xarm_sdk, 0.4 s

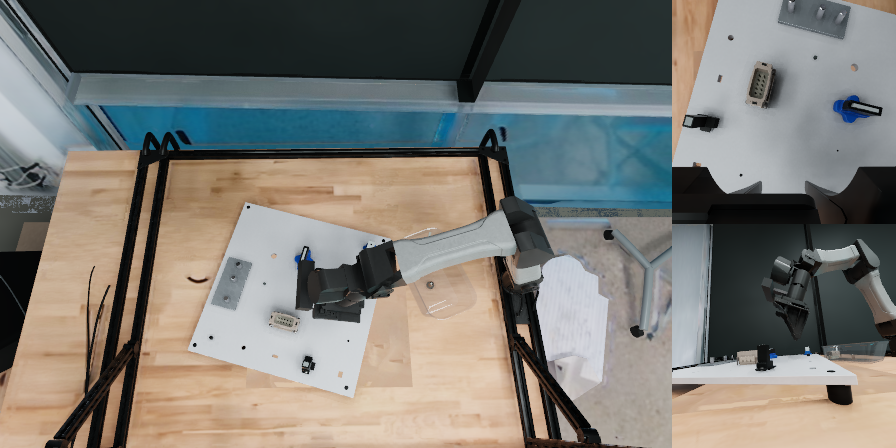R 415 70 100, 38 -4 -92, -3 -100 3, 51. Camera 447 301 1057, -1 -40 -92, -100 1 1
arm.set_servo_cartesian([414.7, 70.4, 99.8, 178.2, -22.5, -1.3])
arm.set_gripper_position(586)

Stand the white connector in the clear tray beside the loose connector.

arm.set_servo_cartesian([476.1, 91.0, 106.5, 178.8, -27.2, -9.2])
arm.set_gripper_position(589)
